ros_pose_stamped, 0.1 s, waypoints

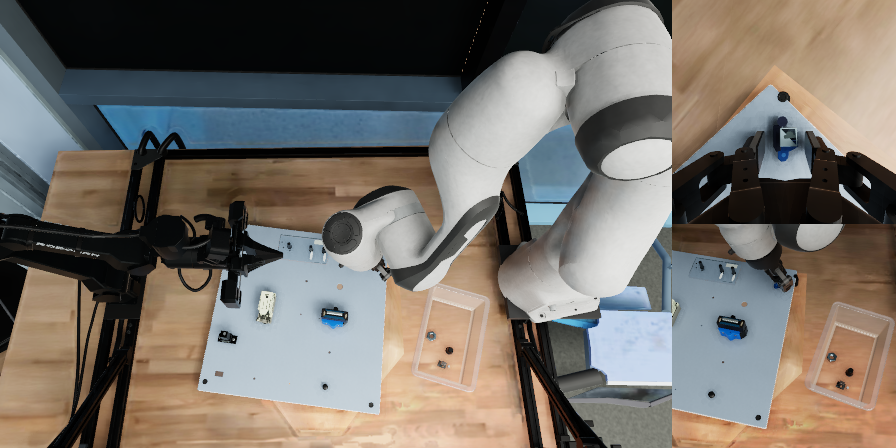R 354 -47 56, -24 -20 -95, -63 78 0, 37. Camera 450 305 1070, -1 -40 -92, -100 0 1
pose: {position: {x: 0.3542, y: -0.0470, z: 0.0562}, orientation: {x: 0.331, y: -0.930, z: 0.054, w: 0.148}}
gripper: {position: 0.0367}

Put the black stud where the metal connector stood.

pose: {position: {x: 0.3545, y: -0.0451, z: 0.0782}, orientation: {x: 0.327, y: -0.932, z: 0.054, w: 0.149}}
